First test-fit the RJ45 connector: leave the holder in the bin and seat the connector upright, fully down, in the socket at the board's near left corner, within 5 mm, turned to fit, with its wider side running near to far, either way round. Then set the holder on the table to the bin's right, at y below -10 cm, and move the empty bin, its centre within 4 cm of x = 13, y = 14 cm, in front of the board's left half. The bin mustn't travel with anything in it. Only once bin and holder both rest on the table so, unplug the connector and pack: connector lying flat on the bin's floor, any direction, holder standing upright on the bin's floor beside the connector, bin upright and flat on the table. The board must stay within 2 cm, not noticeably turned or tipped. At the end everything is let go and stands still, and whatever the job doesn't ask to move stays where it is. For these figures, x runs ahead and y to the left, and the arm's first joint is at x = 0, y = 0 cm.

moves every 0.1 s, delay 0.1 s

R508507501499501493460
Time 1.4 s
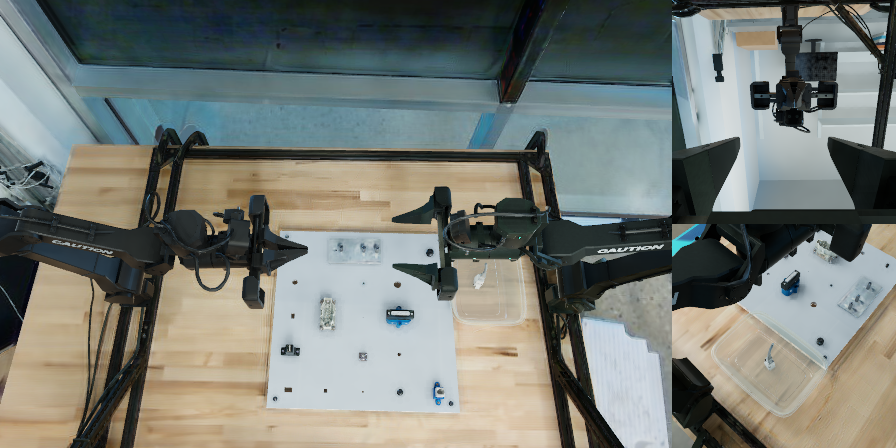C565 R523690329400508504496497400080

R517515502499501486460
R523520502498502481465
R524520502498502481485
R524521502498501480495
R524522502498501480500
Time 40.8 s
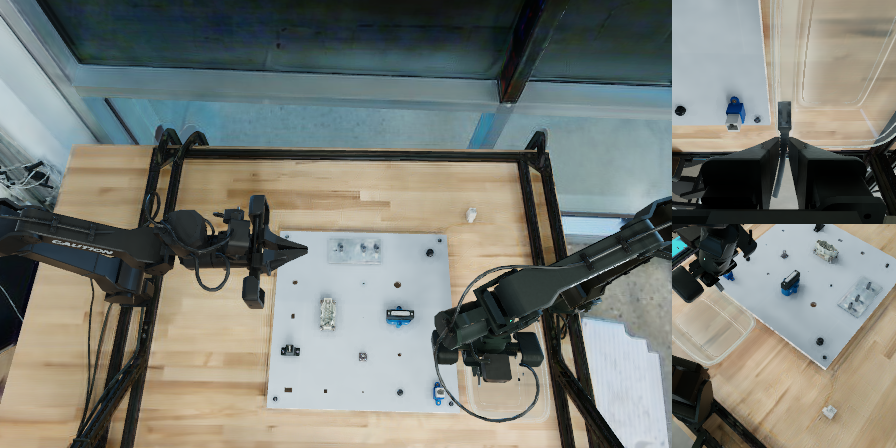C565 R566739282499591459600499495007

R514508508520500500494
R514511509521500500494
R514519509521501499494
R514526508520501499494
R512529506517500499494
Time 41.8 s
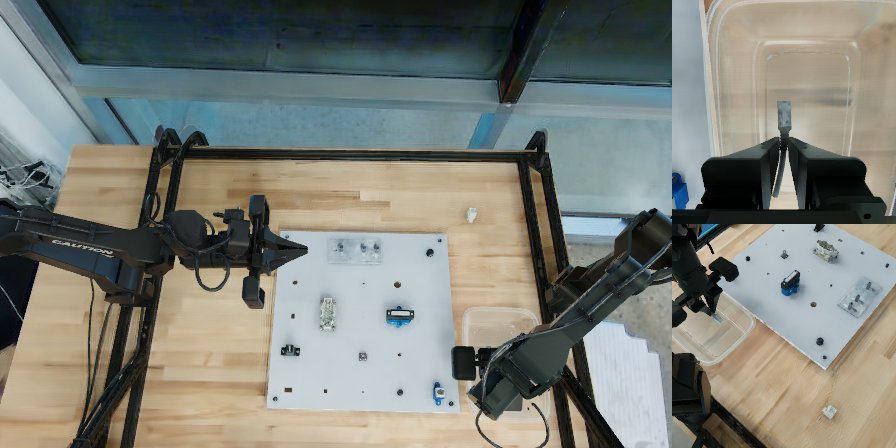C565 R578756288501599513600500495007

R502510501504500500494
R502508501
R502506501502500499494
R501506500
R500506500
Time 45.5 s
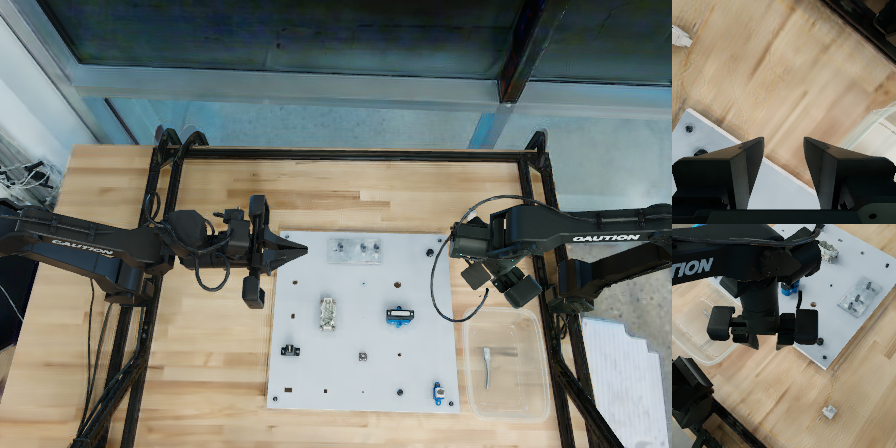C565 R579743335505600507553503415035

R499500535498520502500
R498500534498520502500
R498500534498521502500
R499501535498520502500
R499501536499520502500
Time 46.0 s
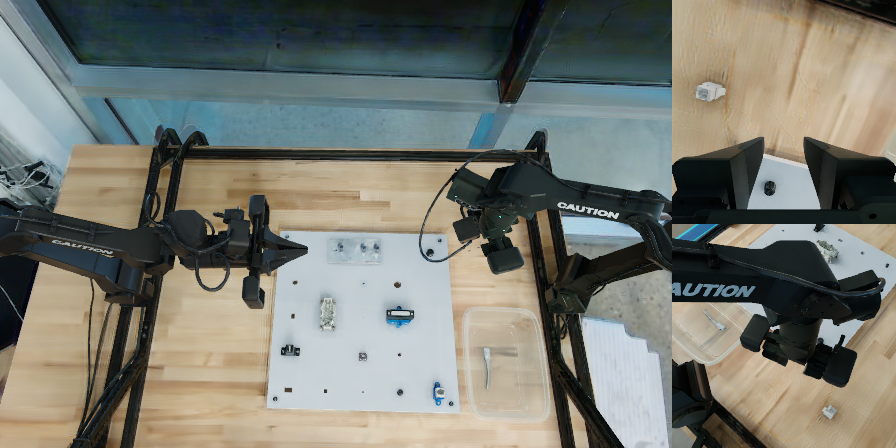C565 R579743352503600502520501402035

R499500522500512501500
R499503518500507501500
R499507520499505501500
R499507522499505501500
R499505517500504501500
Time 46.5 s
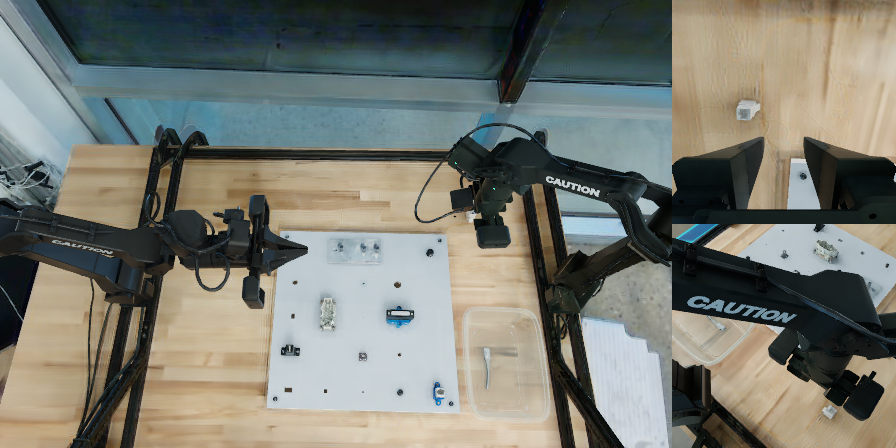C565 R579745364502600500501500400035

R500504514500503500500
R500502509
R499503507
R499503506
R500503507
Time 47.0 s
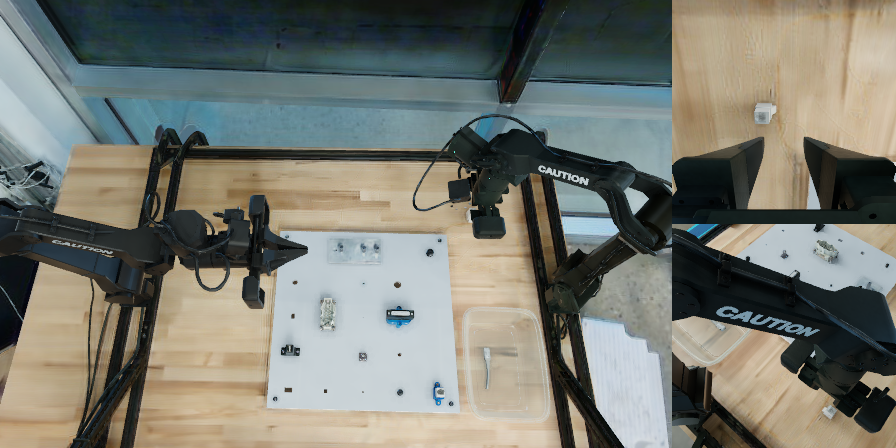C565 R579747369502600500497500400035

R500503506
R499503506
R499503505
R499502505
R500501503
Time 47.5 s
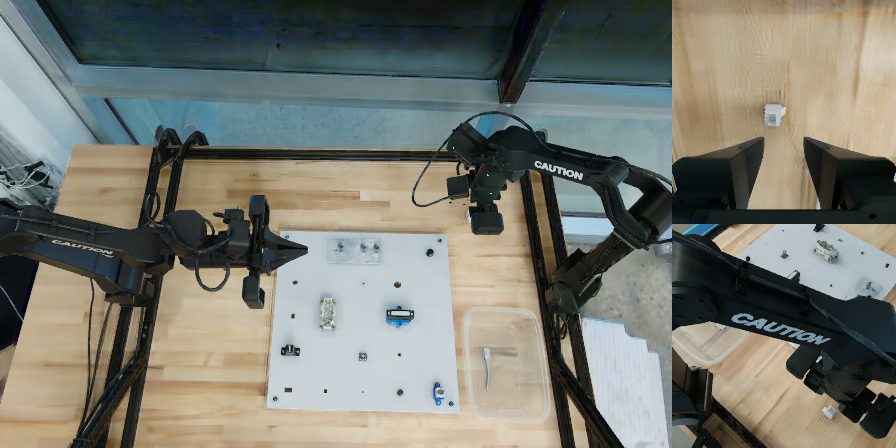C565 R579749372502600500497500400035

hold
hold
hold
R503508504
R505515507500501501500
R505512505
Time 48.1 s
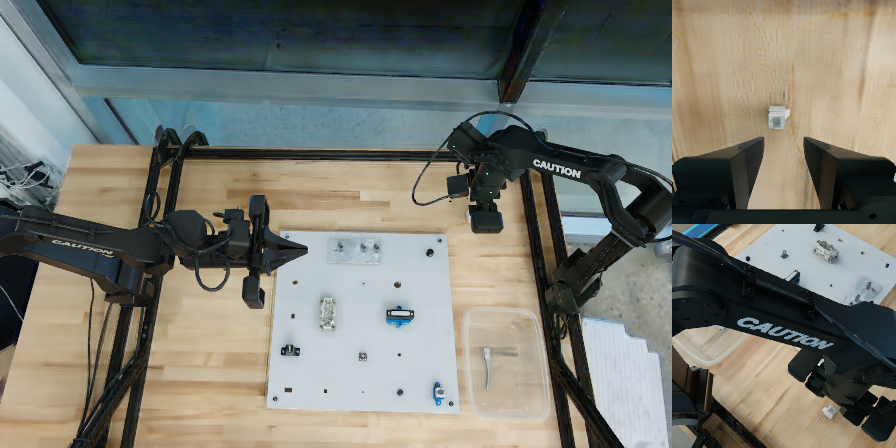C565 R580751374501600500497500400035

R503511502
R501512501
R501512501
R501509500
R501508500
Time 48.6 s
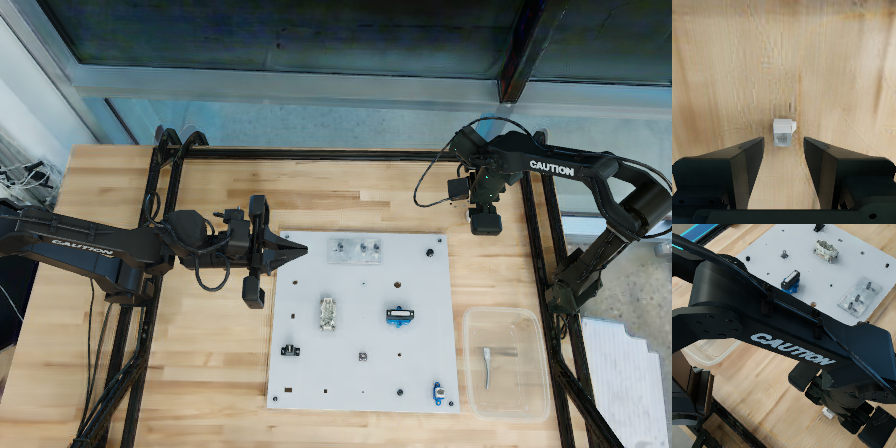C565 R581756375501600500496500400035

R500505500
R500504500
R500505500
R500506499
R500506499
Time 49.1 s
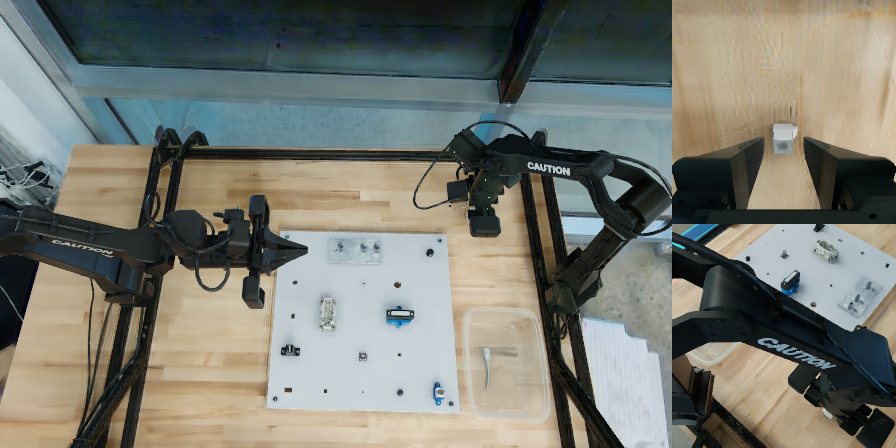C565 R581759375501600500496500400035

R500504500
R500502500500500500465
R500501500500500500465
R500500500500500500478
R500500499500500500483
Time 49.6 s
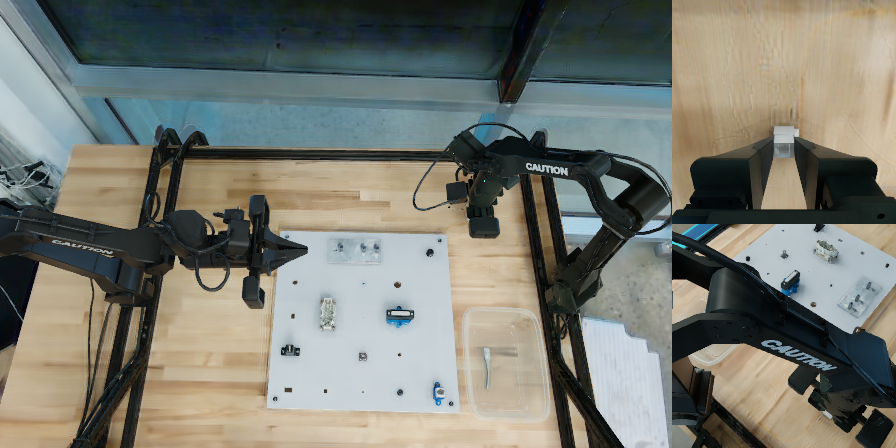C565 R581760375501600500496500400018

R500500500500500500483
R501501499500500500483
hold
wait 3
R500489500
R500478499
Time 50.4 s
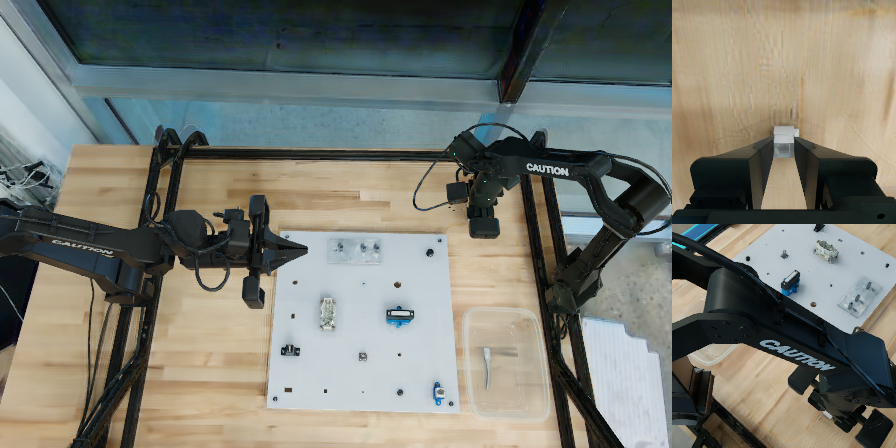C565 R581760375500600500496500400018

R500461498
R500451497
R501461485
R504478472
R503488470
